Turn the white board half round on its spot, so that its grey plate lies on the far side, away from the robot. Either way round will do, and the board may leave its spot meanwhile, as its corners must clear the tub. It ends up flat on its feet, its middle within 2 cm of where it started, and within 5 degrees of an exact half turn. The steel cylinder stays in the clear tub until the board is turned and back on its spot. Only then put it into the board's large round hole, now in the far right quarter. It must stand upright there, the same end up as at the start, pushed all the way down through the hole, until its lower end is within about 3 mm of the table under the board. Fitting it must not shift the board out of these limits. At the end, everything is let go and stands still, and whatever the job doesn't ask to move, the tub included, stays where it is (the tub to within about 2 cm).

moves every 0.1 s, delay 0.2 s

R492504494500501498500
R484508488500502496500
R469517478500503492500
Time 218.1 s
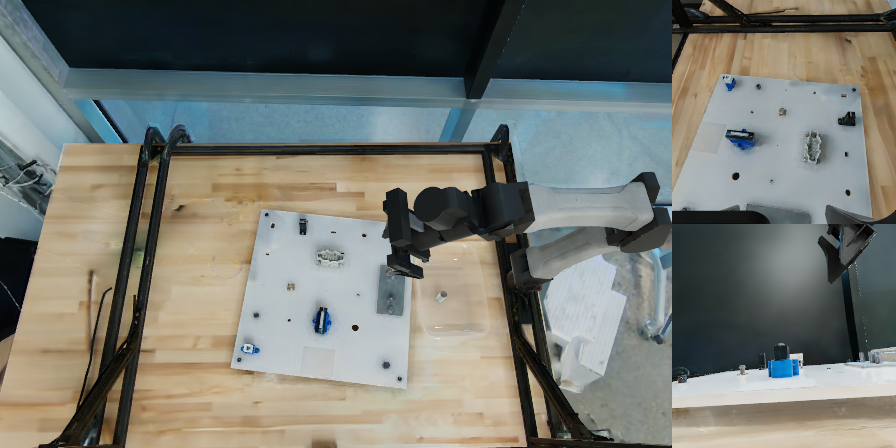C567 R526713322426567497497502600074

R459528471501505489500
R453538468501507486500
R452543467501509485500
R454546469501510485500
R457549470501510484500
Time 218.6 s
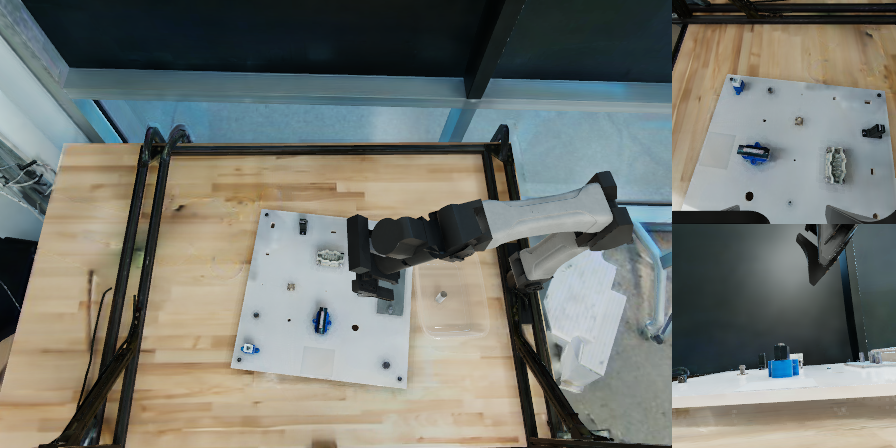C567 R511719312433574497497501600074

R469552476501509484500
R478554481501509484500
R493549490502507486500
R499543496502506488500
R504533499502505490500
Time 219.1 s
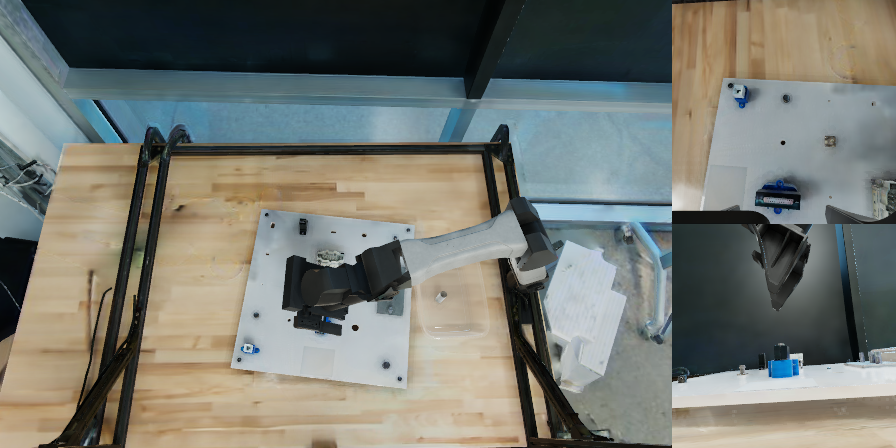C567 R492735300444583502505502600074

R504525500501504492500
R504519500501503494500
R505516500501502495500
R505515500501502495500
R505515500502502495500
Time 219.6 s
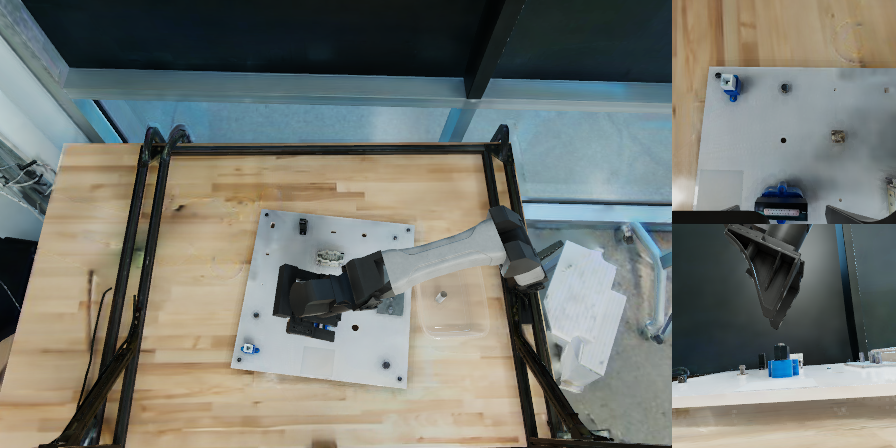C567 R492742300449586504509501600074

R505515500502501495500
R505515501502501495500
R505514500501501495500
R504510500501501497500
R503504500
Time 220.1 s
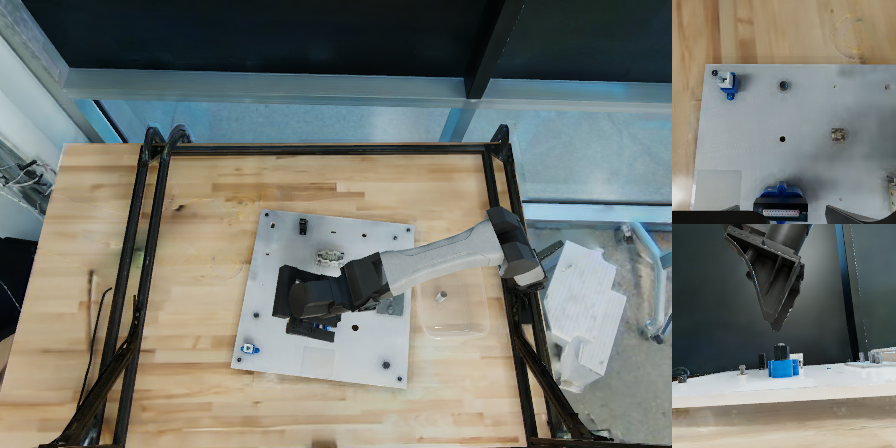C567 R492744300451587505510500599074

hold
hold
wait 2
R501510500
R502518499
R502522499
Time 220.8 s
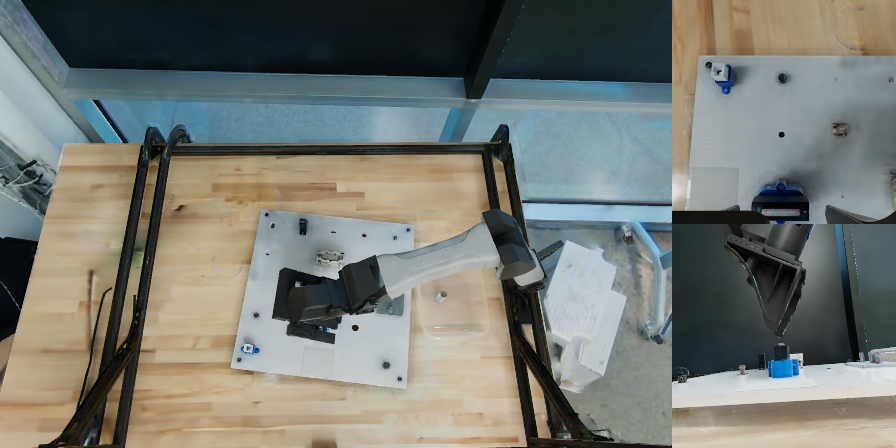C567 R493746300453588506511499599074

R499516498
R494510497499500503500
R492508497499500504500
R494509497499500503500
R496512498
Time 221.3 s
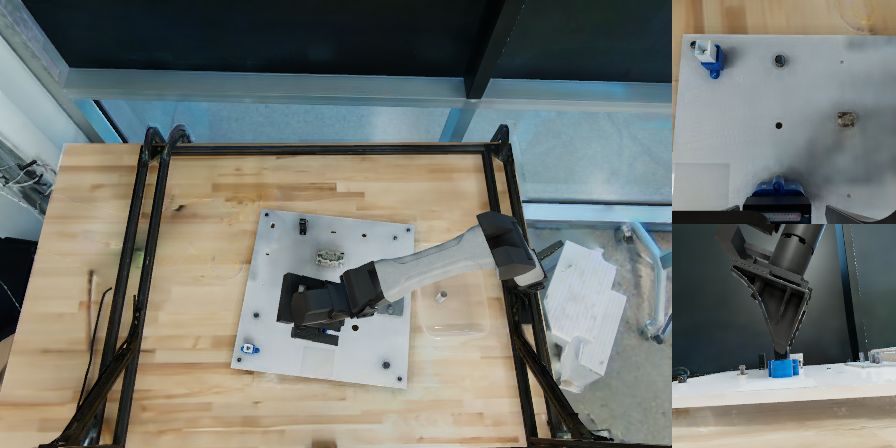C567 R495753300454589506511498599074

R497512498
R497513498
R498513498
R498512499
R498509499
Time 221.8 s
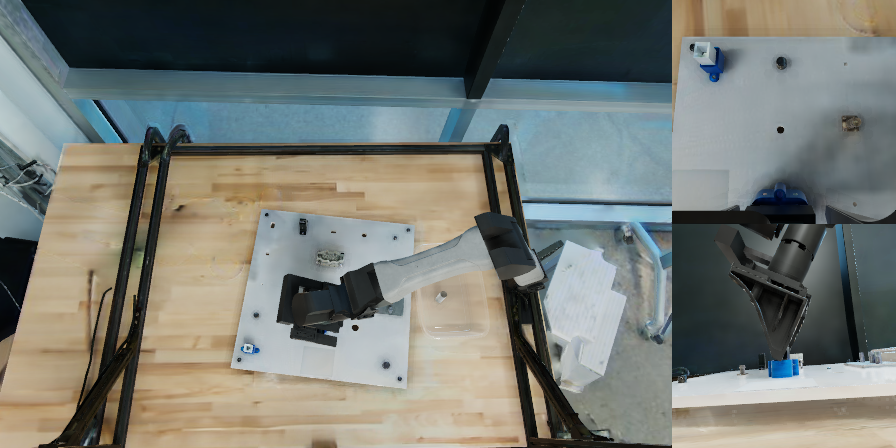C567 R494755300453588506511499599074

R498507499
R498507499
R499507499
R499507499
R500507500
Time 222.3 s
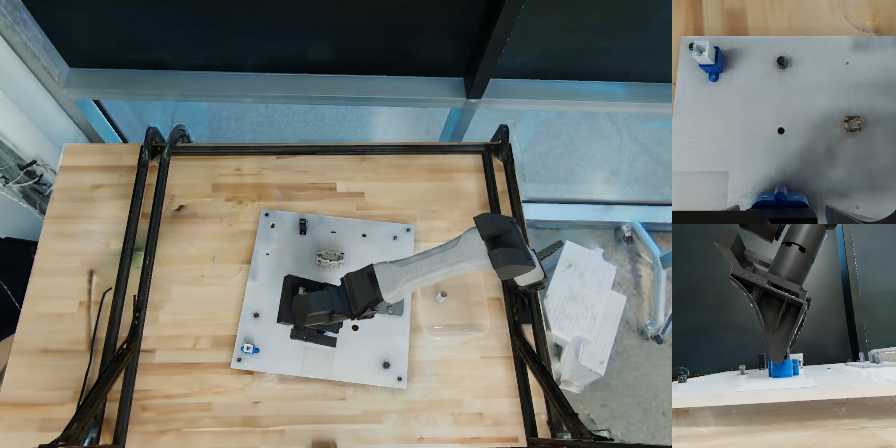C567 R494756299452588506511499599074

R500505500
R500502499
hold
hold
hold
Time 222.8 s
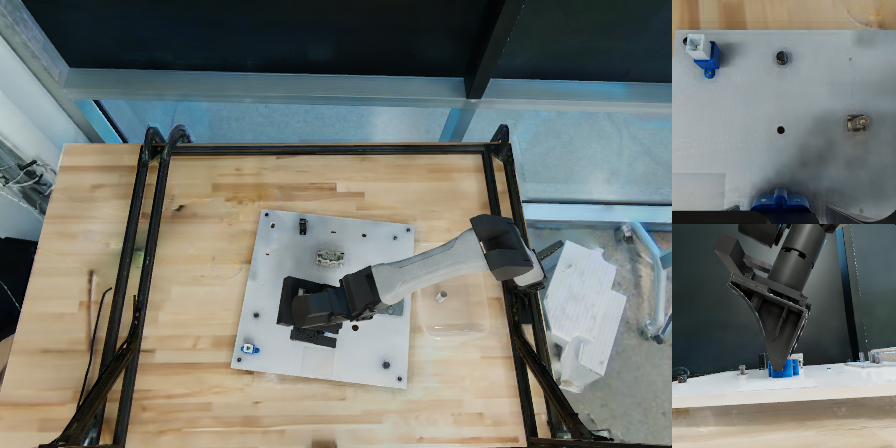C567 R494758299453588506511499599074

R500499500500499500460
R500499500500500500460
R500499500500500500460
R500499502501500500460
R500499502501500500460
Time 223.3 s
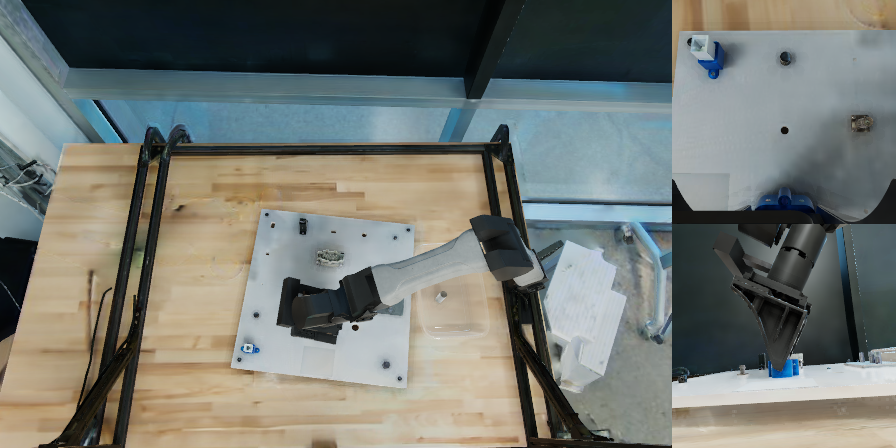C567 R493758299453588505511500599054

R500499502501500500460
R500494502500500500490
R500489502
R500480502498500500490
R500471501
R500472500496499500490
R500472499495499502490
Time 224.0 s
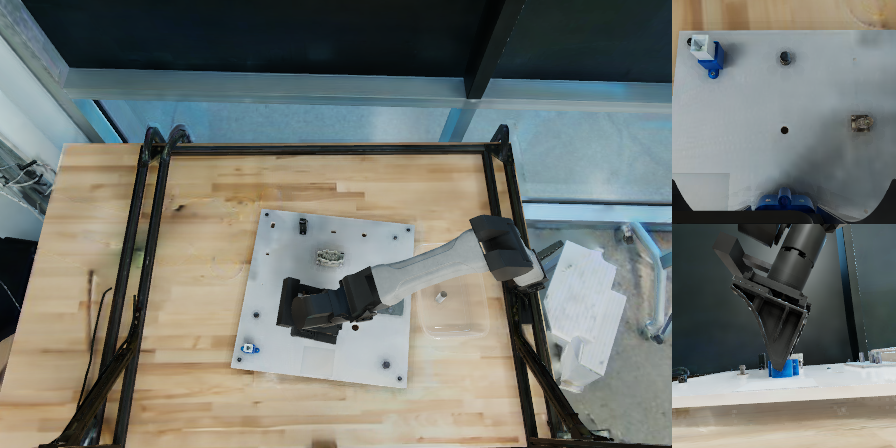C567 R494758299453588505511500599054

R498475498495499503490
R497478499494500504490
R497480499494500504490
R497480499494500504490
R497480499494499504490
R497480499494499504490
R497480499494500504490
R497480499494500504490
R497480499494500504490
R497480499494499504490
R497481498494499504490
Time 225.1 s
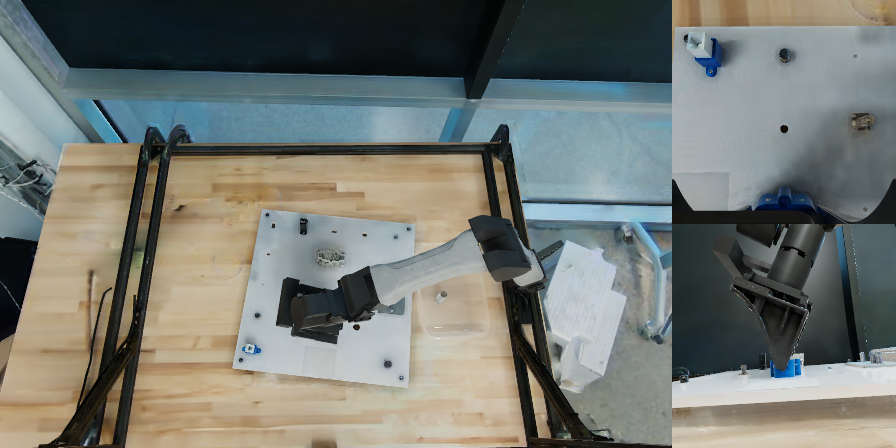C567 R494758299455589505511500599054

R496481498495500504490
R493481496495501505490
R492482494496502505490
R492484494497502505490
R492487494498502505490
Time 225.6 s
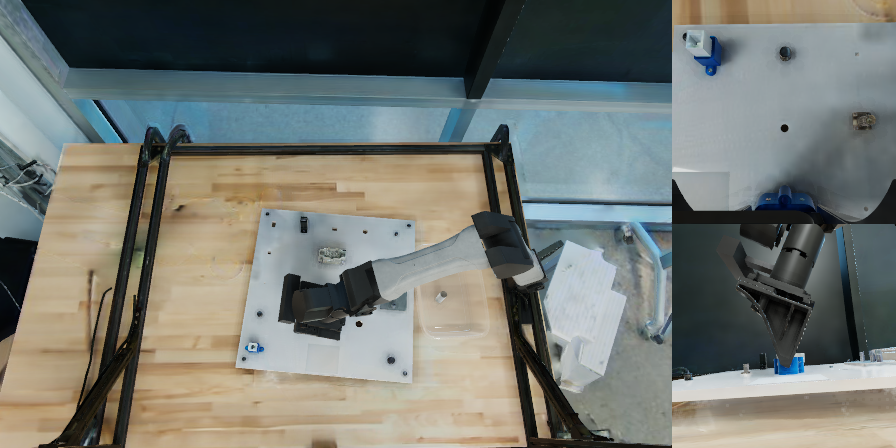C567 R496757300457590502509502600054

R492488494498502505490
R492488494498502505490
R492488494498502505490
R492489495498502505490
R492490495499501504490
R493491497499501504490
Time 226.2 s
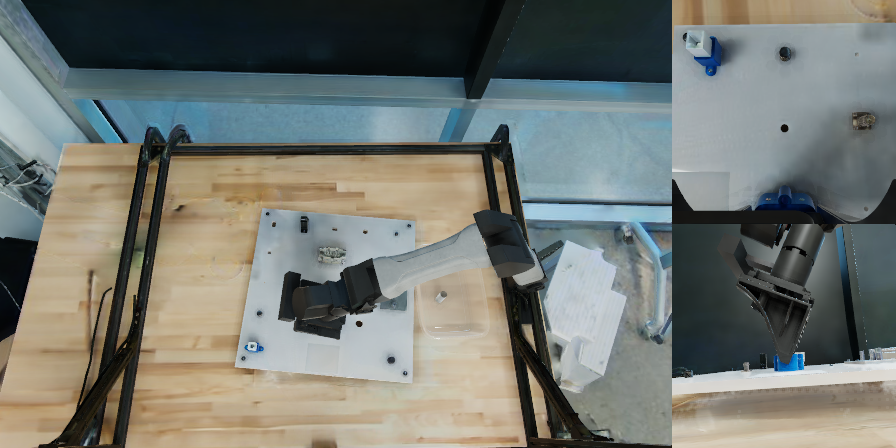C567 R496756300456590501509503599054

R493493498500500504490
R494495500501500503490
R495496501501499503490
R495496501501499503490
R495496501501499503490
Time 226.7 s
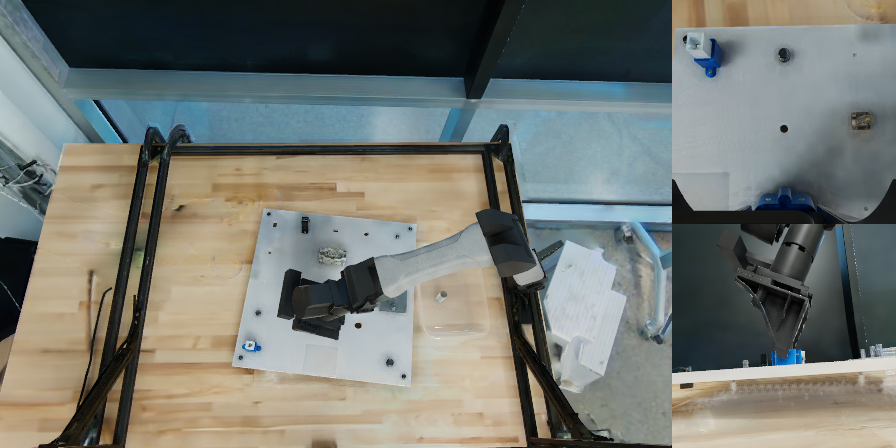C567 R495755299455589500512506599054

R495496501501499503490
R495497501
R495497501
R495497501
R495497501
R496497500
R496497500
R496498500
R497498500
R498499500
R498499501
R498499501
R498499500
hold
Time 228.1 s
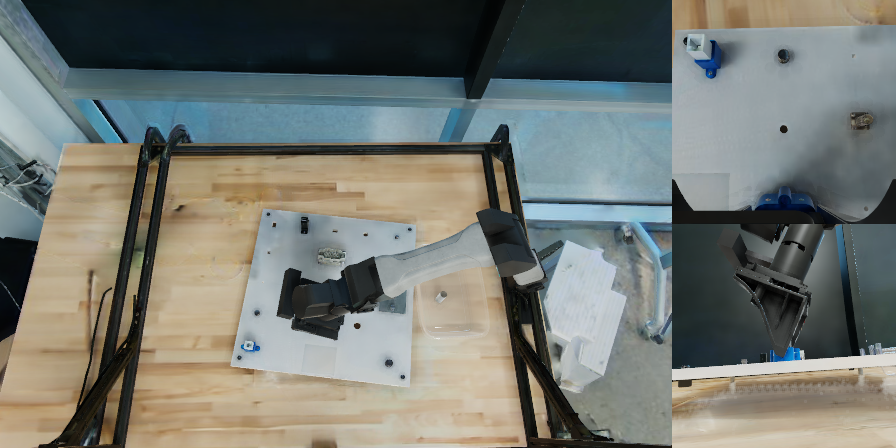C567 R494754299454589500513506599054

hold
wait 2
R492501500502492500490
R483501500502486500490
R475500498501480499490
R469503498502477499490
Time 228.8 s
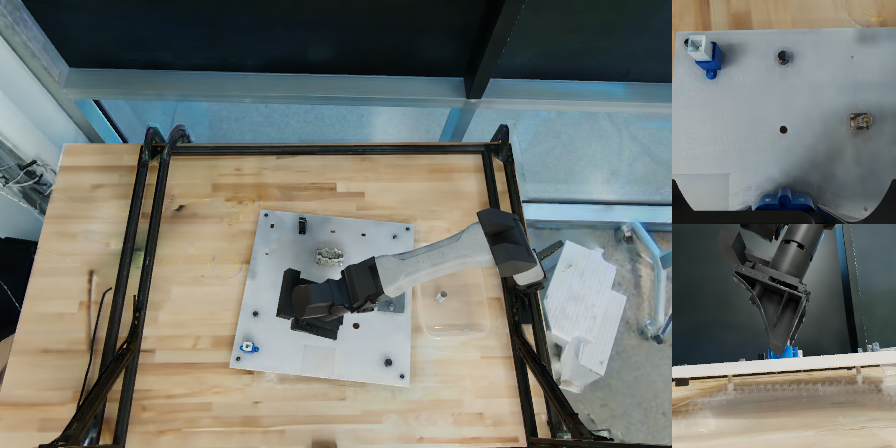C567 R494753298453588498510507599054

R473511501505475498490
R484520507507475496490
R494525512508475493490
R498527514508475492490
R498525514508474492490
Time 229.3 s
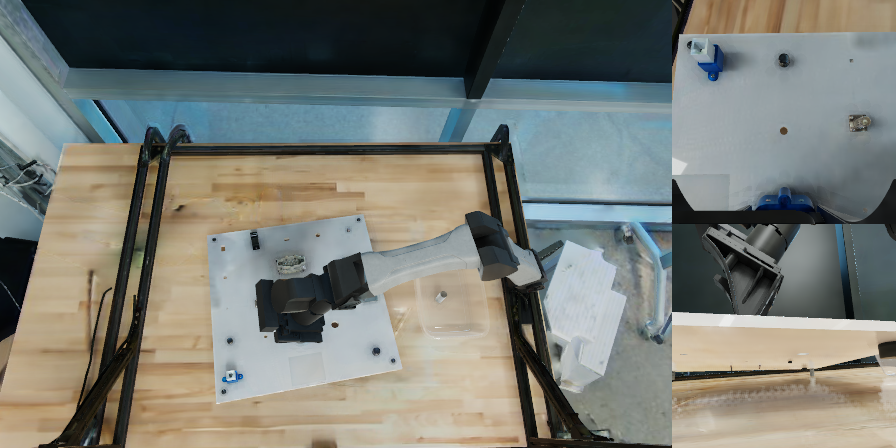C567 R482748293449584480480511597053

R496521513507473494490
R496516512505472497490
R496512511504472498490
R502512511503471497490
R505513512503471497490
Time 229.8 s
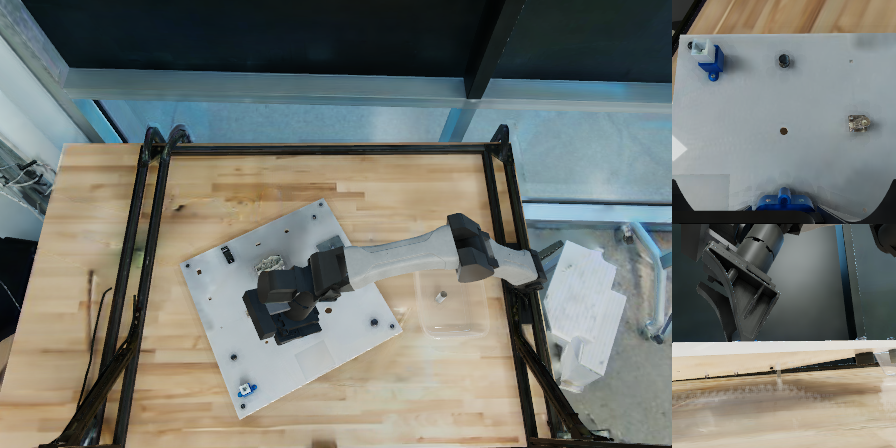C567 R481751296460586469452509587053

R510514514503471497490
R514514516503471497490
R518514517502471496490
R521513517501470497490
R526512517500470497490
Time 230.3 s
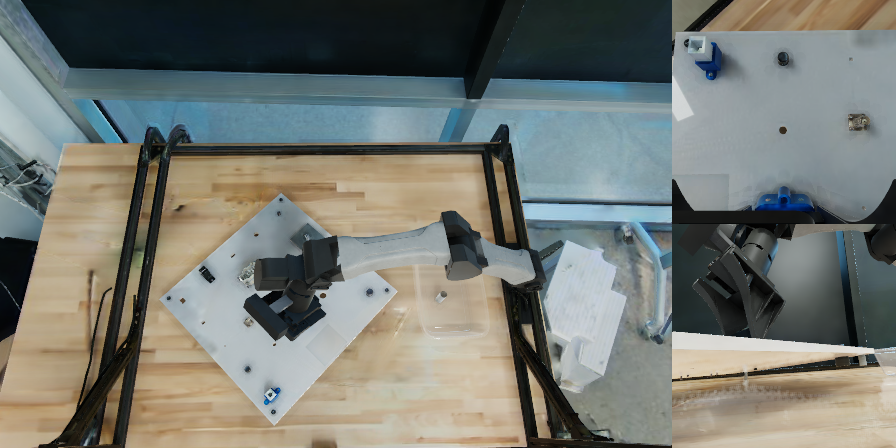C567 R483751299472587459426507567054

R532511516500470497490
R540510515499469497490
R549505514498469496490
R558498510496469494490
R562494507495470492490
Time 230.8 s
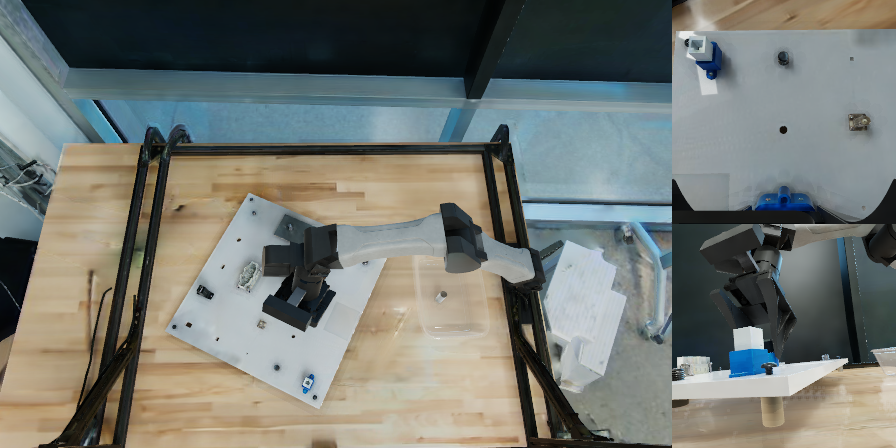C567 R488755308484589457408503540054

R560492505494470491490
R557492503493469491490
R546498498493476492490
R537504494492484492490
R530506490492492495490
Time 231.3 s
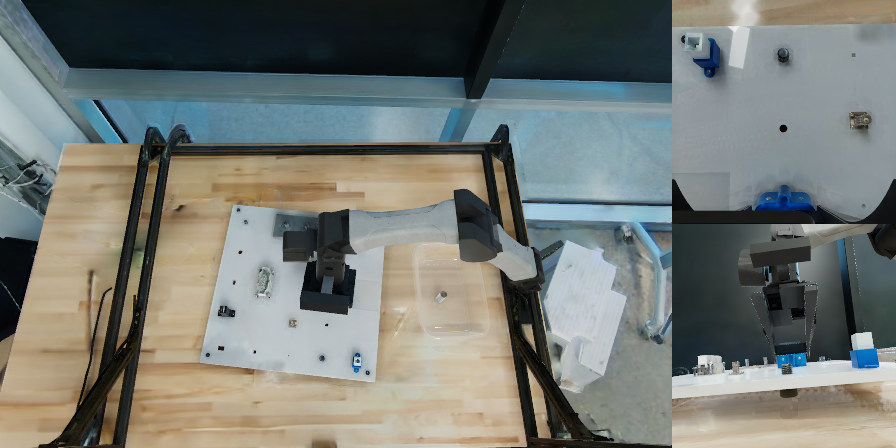C567 R501755316498590457400503509054

R526507489492496497490
R524505489492498496490
R523503489492498494490
R520503489492499493522
R519503489492499493522
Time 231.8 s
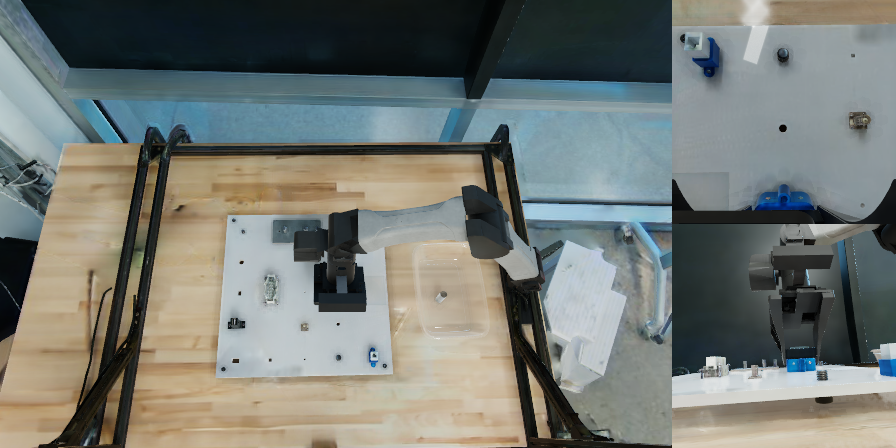C567 R505757317499590457400498499054

R519503489492499492521
R527517491493501485500
R531541494495502478500
R546561498497502468500
R551564501499503465500
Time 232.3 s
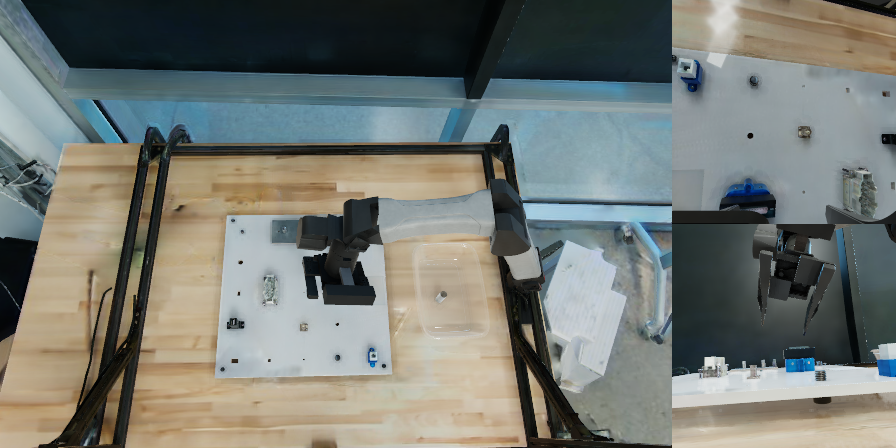C567 R496742314479585452404474495075

R548558502500503468500
R541531502501502473500
R533501502501502480500
R522477502501501487500
R514462502501501492500
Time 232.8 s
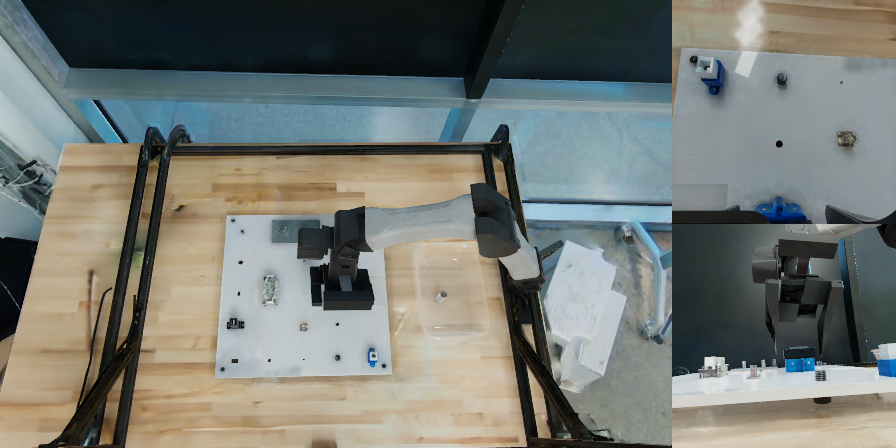C567 R504754313496586450400493496074

R513473501501501492500
R517487502501501490500
R520500502501501489500
R519503502501501490500
R515503502501501491500
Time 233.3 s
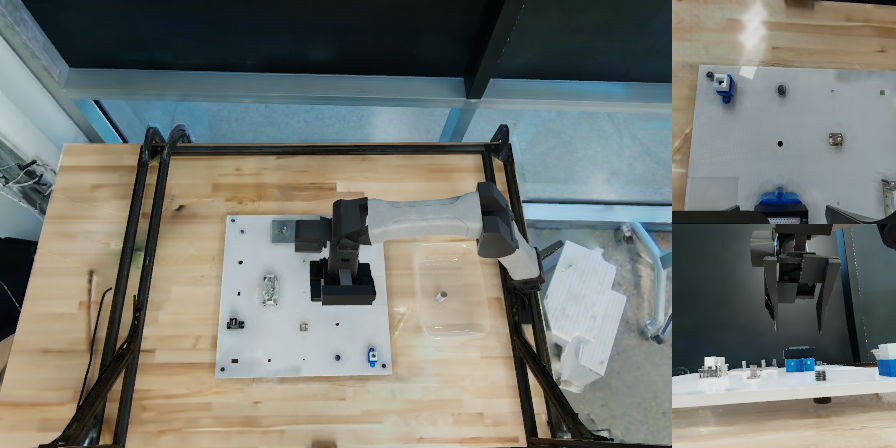C567 R504744313497586450400494497074

R514503502501501492500
R512503502501501493500
R508503501501500495500
R504502501501500497500
R501501501
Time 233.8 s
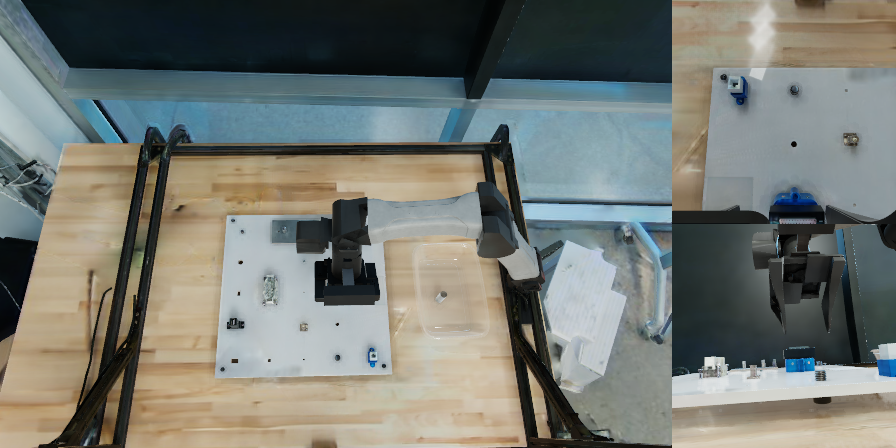C567 R508744313502586450400500497074

hold
hold
R498500501
hold
hold
R498500501501510500500
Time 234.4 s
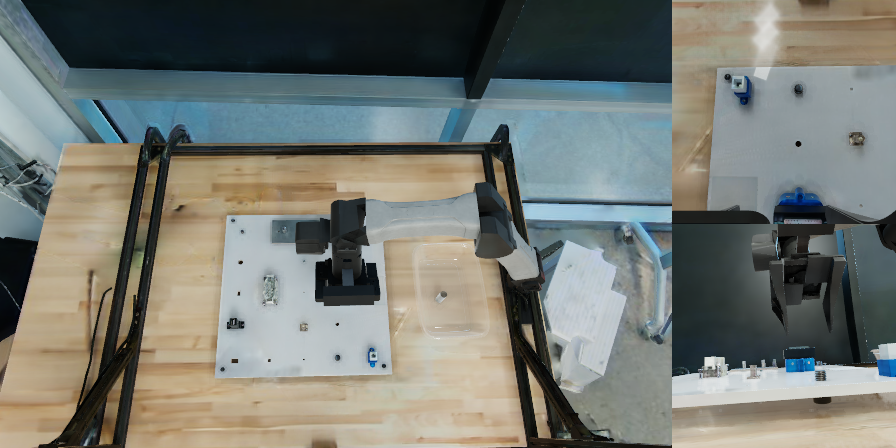C567 R509744313503586450400502497074

R497499501501519500500
R497498502501535500500
R496492503502548501500
R491483504504560504500
R486479504504568505500
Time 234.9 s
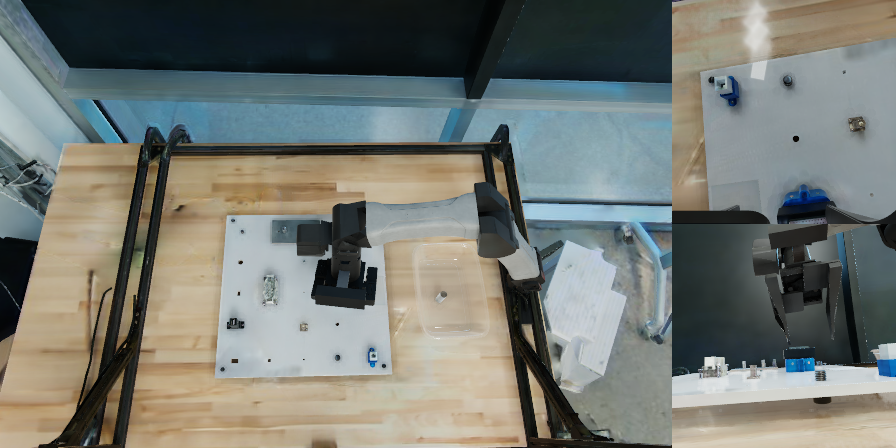C567 R509748314498588452402508518074

R484483503504573504500
R484487503503575503500
R486491505502577502500
R489492507501578501500
R492493508501579501500
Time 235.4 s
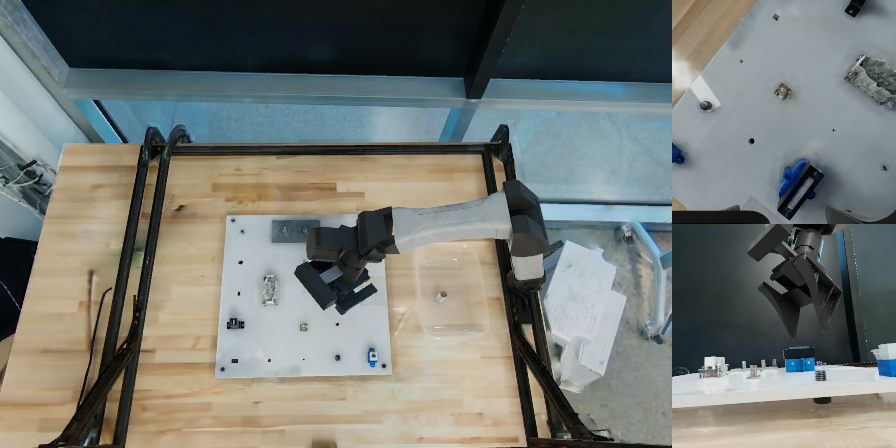C567 R507745315469592476445503583074

R494494508500579501500
R494496507500578500500
R497502507499578498500
R503508507498578496500
R508510507498577495500
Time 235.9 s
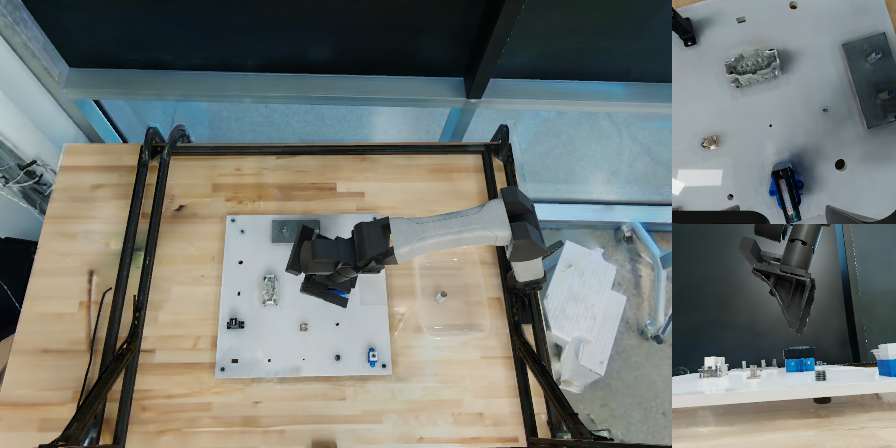C567 R502743317463592513534501594074

R511508506498571495500
R511506504498564496500
R512504503498552497500
R513503503499542497500
R511502503499530497500
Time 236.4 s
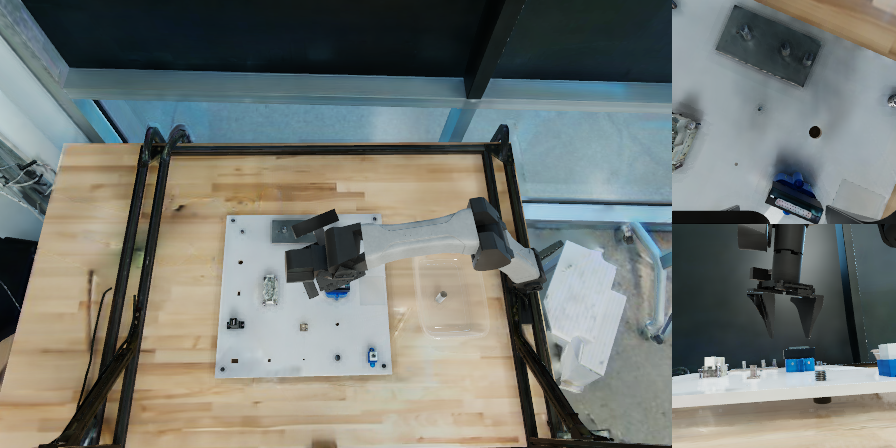C567 R500746319487594532593500536074

R509502502500521498500
R506501501500512498500
R505501500500507499500
R503501500500504499500
R503502500
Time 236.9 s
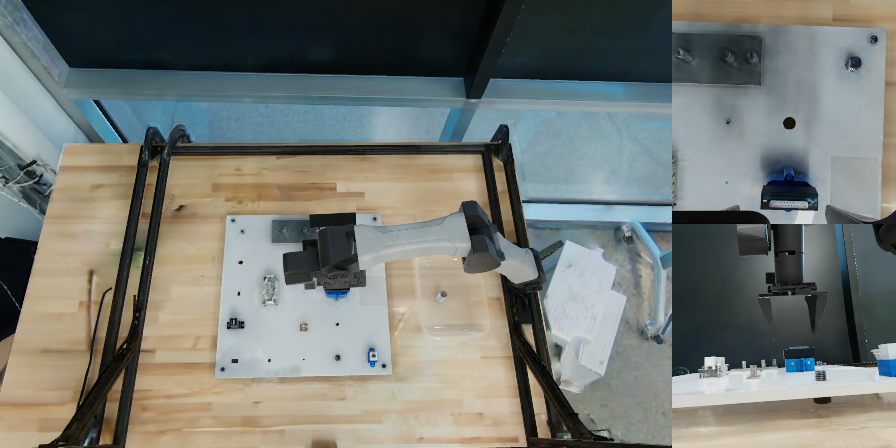C567 R501746319499594534600500505074

R503501500
R502502500
R502502500
hold
hold
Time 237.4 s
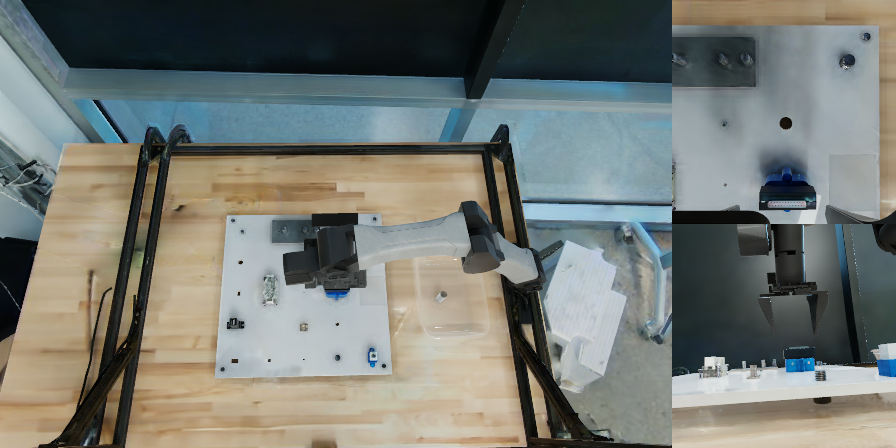C567 R502746319500594534600499502074

R501502500
hold
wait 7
R501510500499499499500
R502518500
R503522499
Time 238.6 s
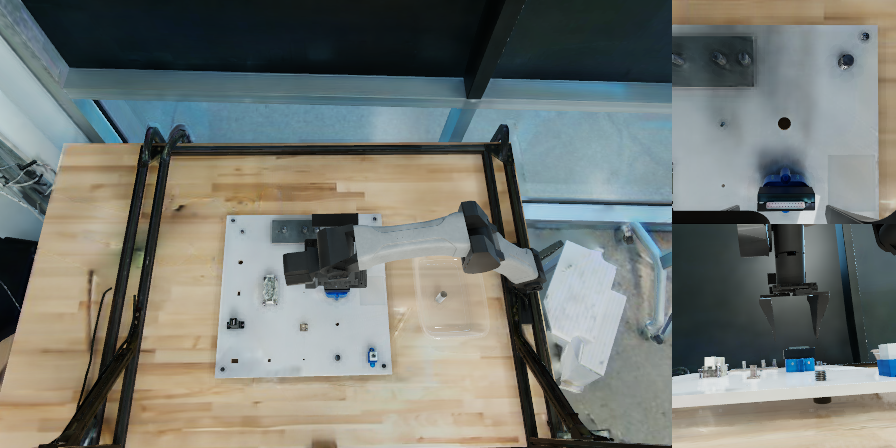C567 R502746319501594534600498502074

R498515499499498502500
R493507498498498504500
R492502498498498505500
R492501498498499505500
R494501498499499504500
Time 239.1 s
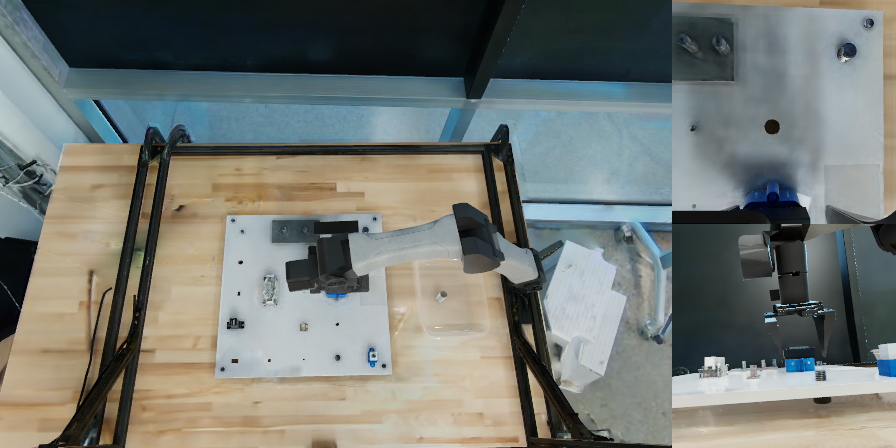C567 R505756319505594535600493503075

R494500498499499504500
R494500498499499504500
R495501498499499504500
R495498498499499504500
R494495499499499504500
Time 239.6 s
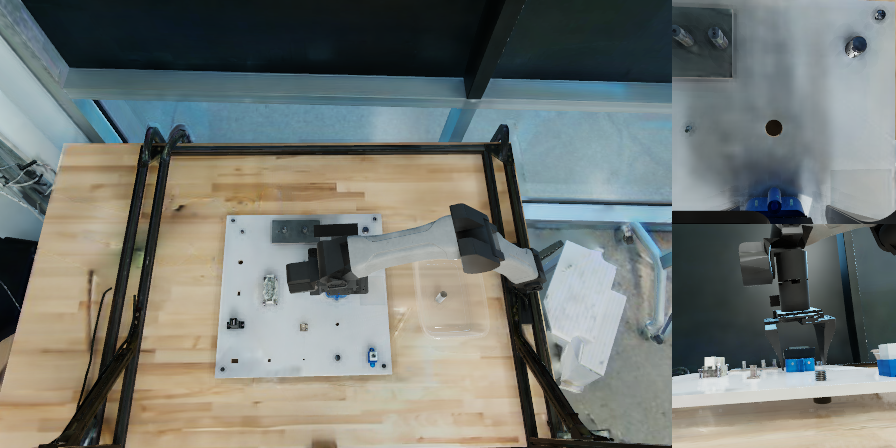C567 R505759319505594535600494503074

R495495499499499503500
R495495499499499503500
R495495499499499503500
R495495498499499503500
R495495498499499503500
R495495498499499503500
R495495499499500503500
R496495499499500503500
R497495499
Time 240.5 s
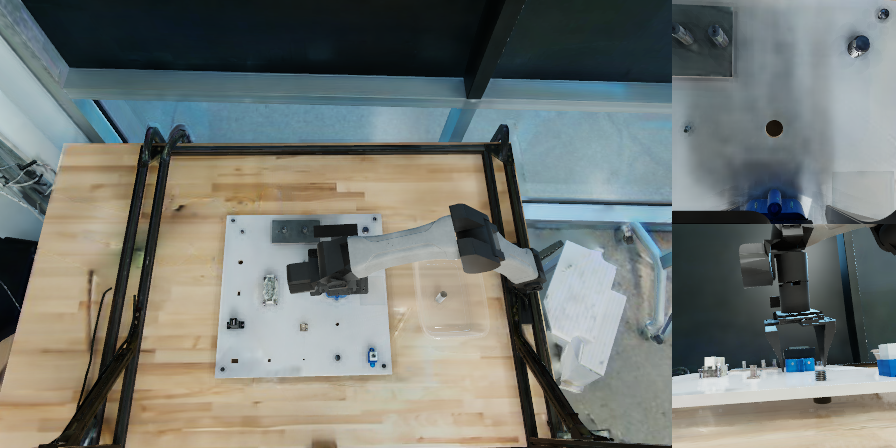C567 R505760319504594535600494504074

R502495499
R503495500
R503495500
R503496501
R503497500
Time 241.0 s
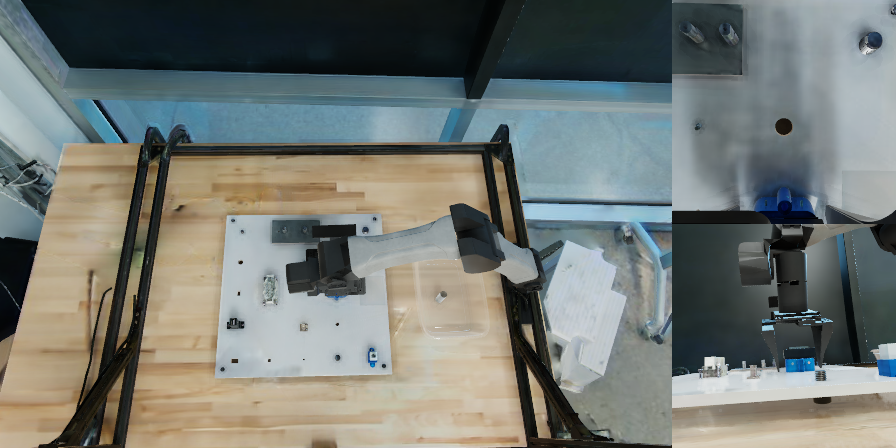C567 R503760319501594534600498504074

R502499500
R502500500500500499460
R501500501500500500460
R500500500500500500460
R501500500500500500460
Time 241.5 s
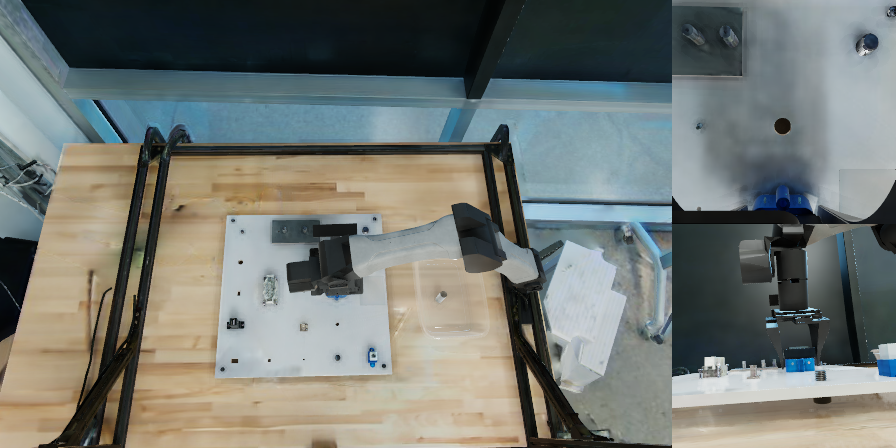C567 R503759319501594534600498504058

R501500500500500500460
R501500500500500500460
R501495500500500499490
R501490500
R501481500500500497490
R501472500500500497490
R501473500500500496490
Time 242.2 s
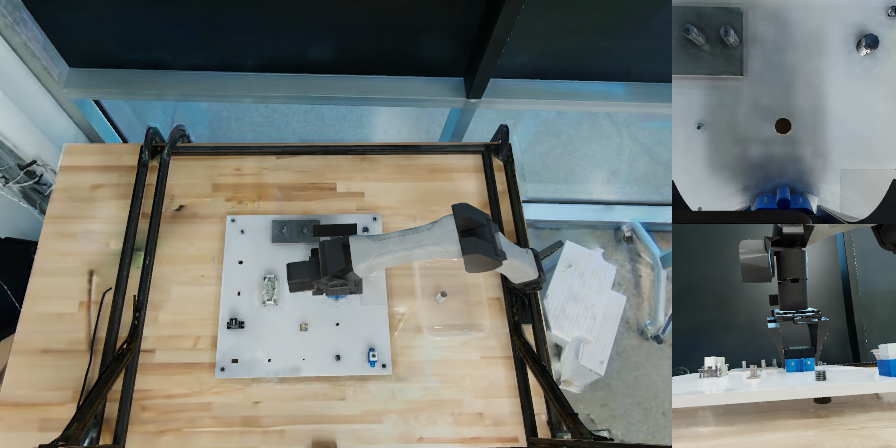C567 R503759319501594534600498504055

R502476500500500496490
R502482500500500497490
R503488500
R503491501500500498490
R503491501
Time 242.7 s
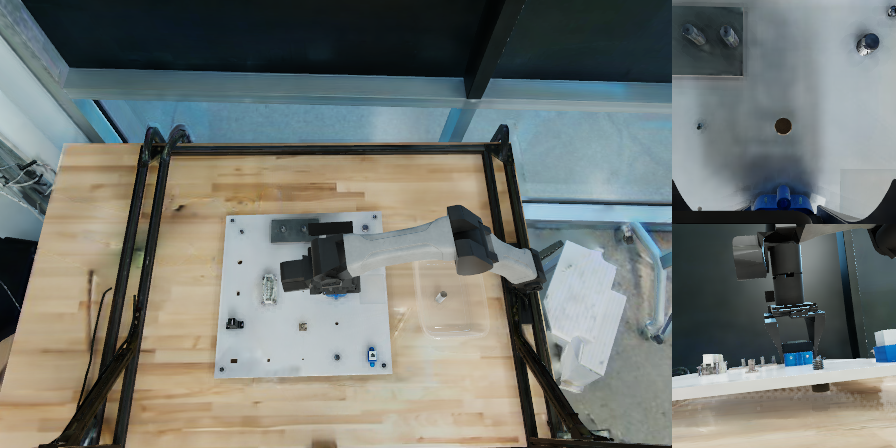C567 R502756319505594534600494504055

R503491500
R503491500
R503491501
R503491501
R503492501
R503493501
R503494501
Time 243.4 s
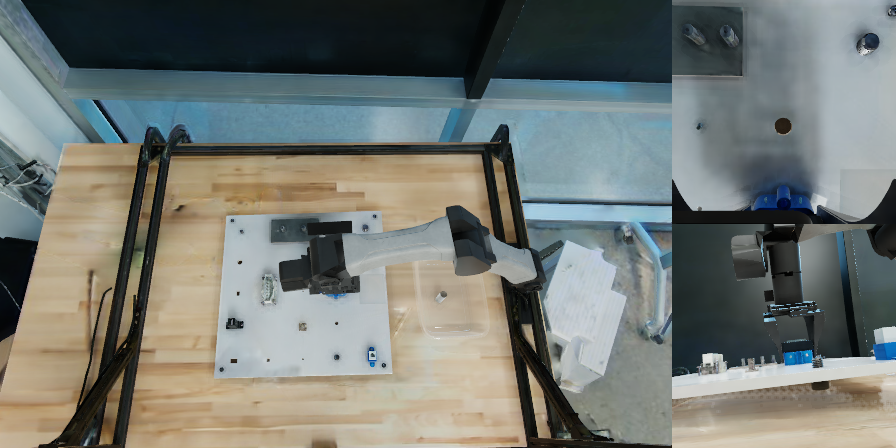C567 R502756319506594534600493504055

R503495501
R502495501
R502496501
R502496501
R501496501
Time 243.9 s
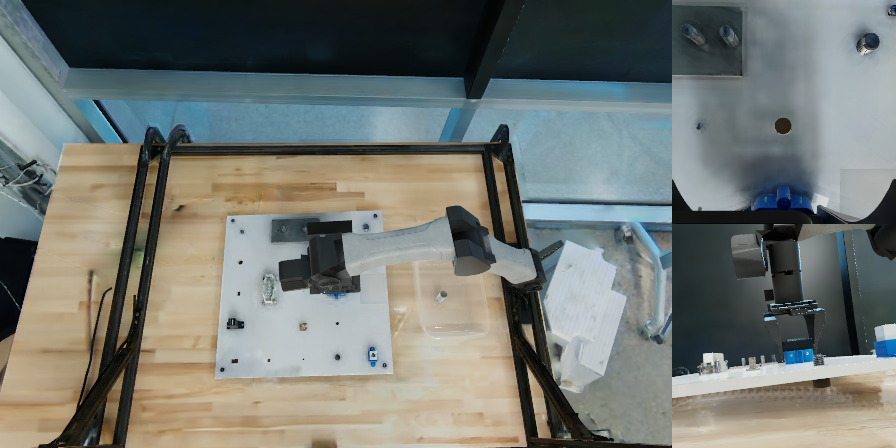C567 R503755319506594534600492504055

R501497501
R501497501
R501497501
R501497501
R501498501
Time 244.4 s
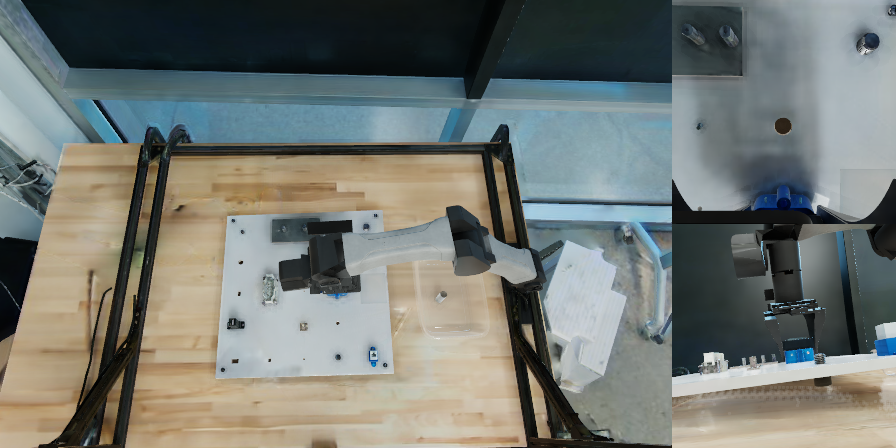C567 R503755319507594534600492504055

R501498501
R501498501
R501498500
R501498501
R501498500
R501498500
R501498500
R498498499500492500490
R495498497500485500490
R490497496500477500490
R486497495500471500490
R479498498500467501490
R472502499499465502490
R464506501498465503490
R457511503497466505490
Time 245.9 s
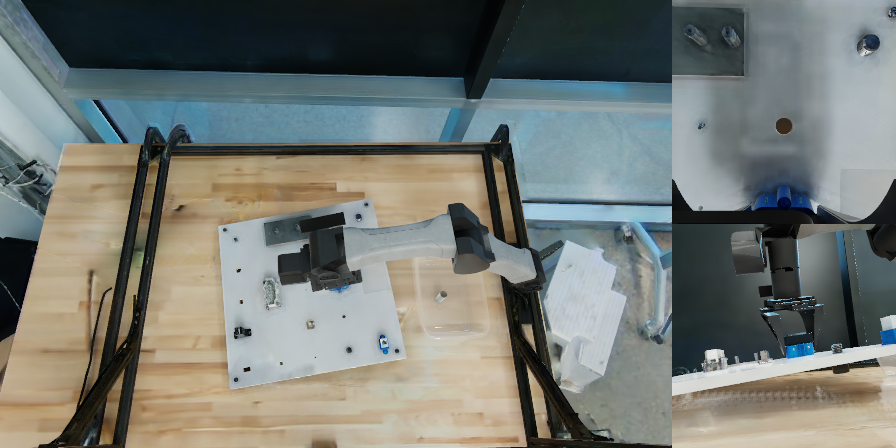C567 R503752322504593536597487521054

R453515505497467506490
R452517506496468507490
R453517506497467507490
R455516504497467507490
R461515502497466507490
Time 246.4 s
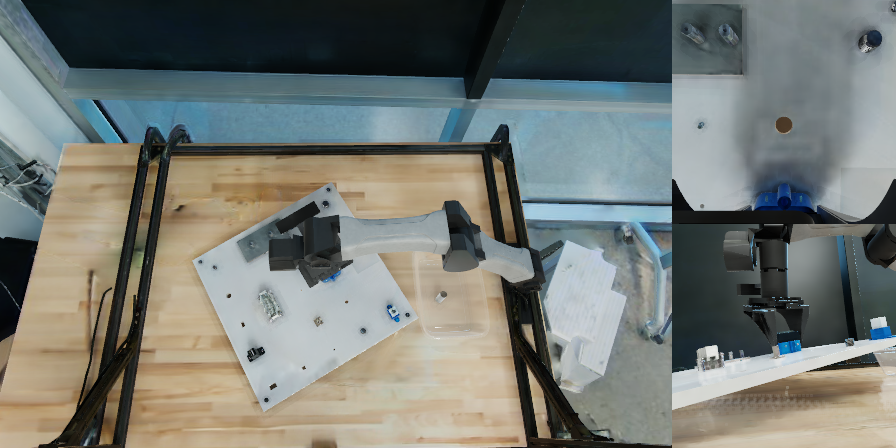C567 R497750327495594533584486552054

R466515501497465507490
R474515502497465506490
R481514505497465506490
R492508505498463506490
R502500507501462506490
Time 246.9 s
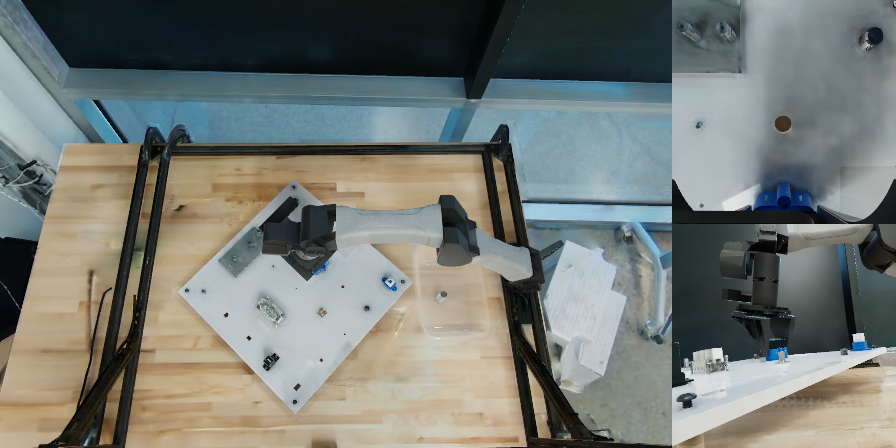C567 R492753332485596526566490575054

R500496503502468506490
R498493500502470507490
R493494499501472509490
R491495498500475510490
R486494498500480511490
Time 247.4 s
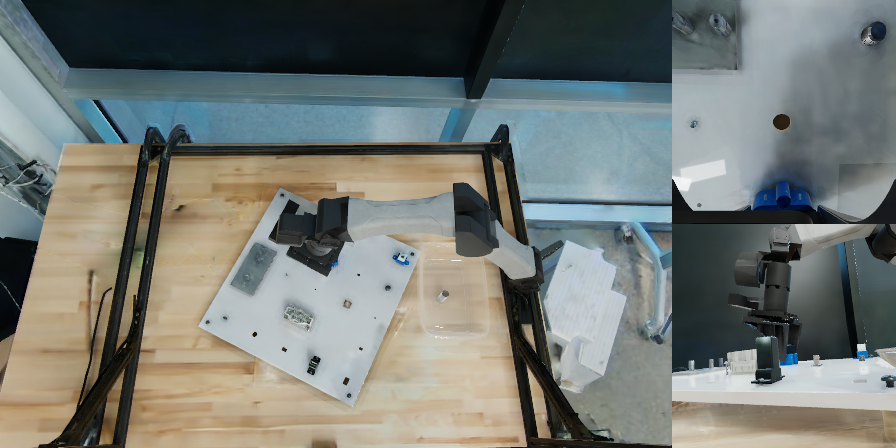C567 R500756335483597517541491591054

R483492497500482512490
R483492496499484512490
R483492496499484513490
R485492496499484513490
R486492495499483512490
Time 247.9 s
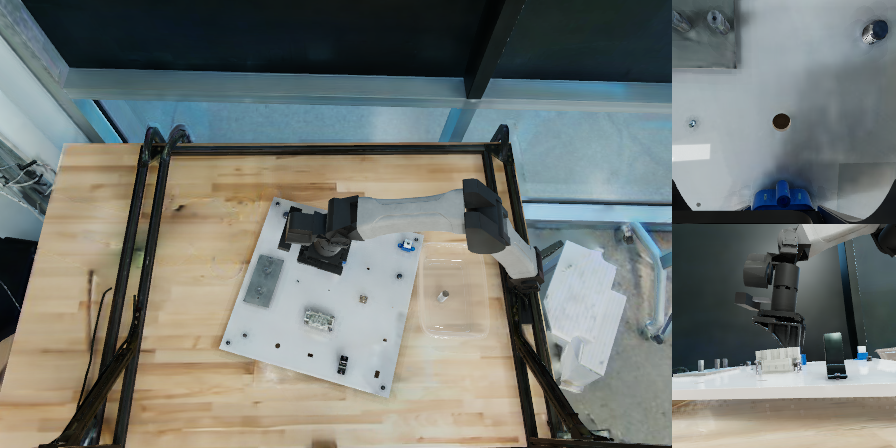C567 R504756336482597514525491597055

R483493495499486512490
R479493495499489512490
R477493494498492513490
R476494493498493513490
R476494493498493513490
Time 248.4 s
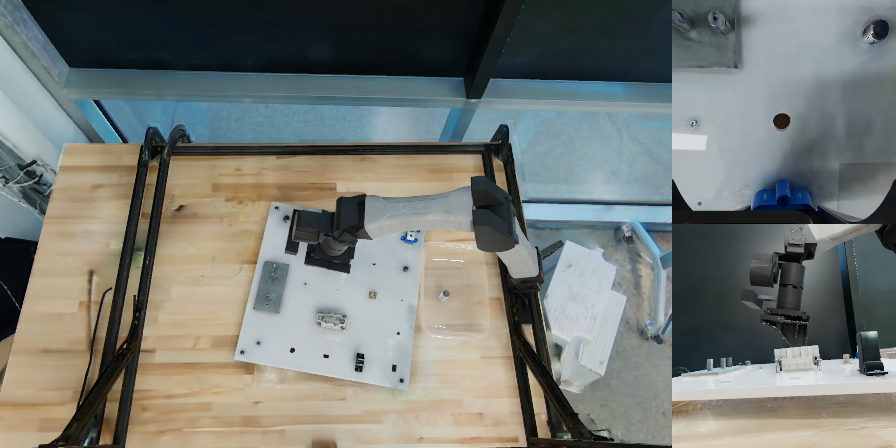C567 R507756337481598512515491598054

R476493493499493512490
R477493493499493512490
R477494493499494511490
R479496493498495510490
R480498492498496508490
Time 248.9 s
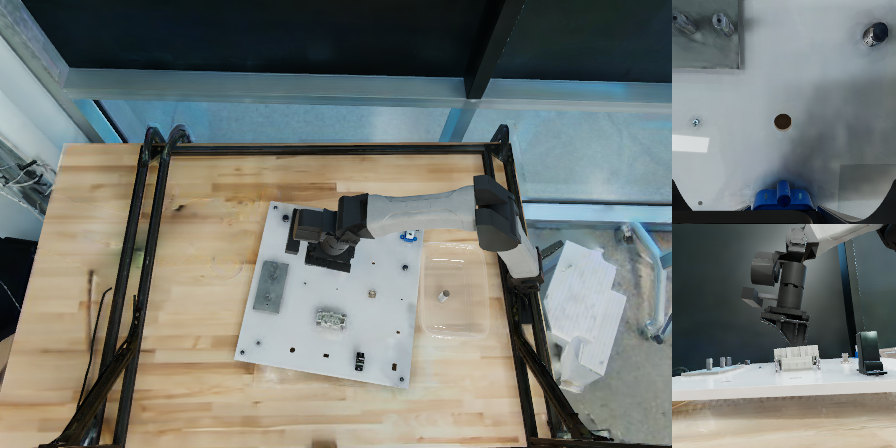C567 R506755337478597512513491599054

R482500492498497507490
R483501492497498507490
R484501492497498506490
R485501492498499506490
R491501496499502503490
